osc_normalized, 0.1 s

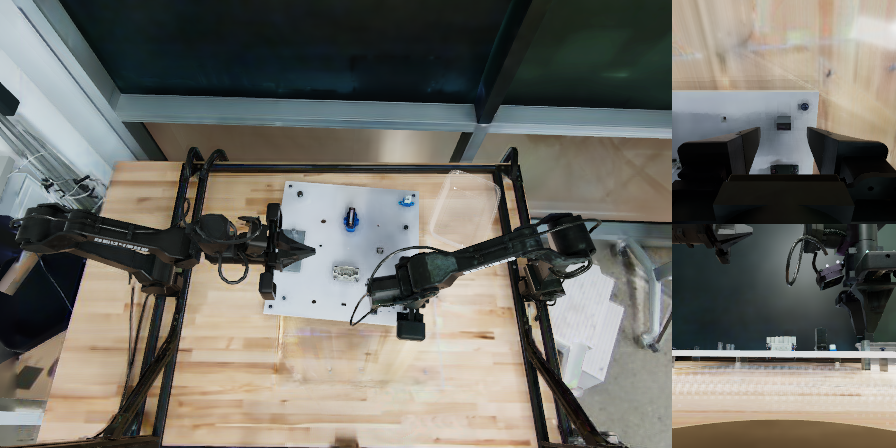R 322 56 72, -1 0 -100, 8 100 0, 47. Camera 483 297 1044, 1 -42 -91, -100 -2 0

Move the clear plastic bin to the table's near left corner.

[-0.057, -0.083, 0.077, -0.055, 0.014, -0.048, -0.20]
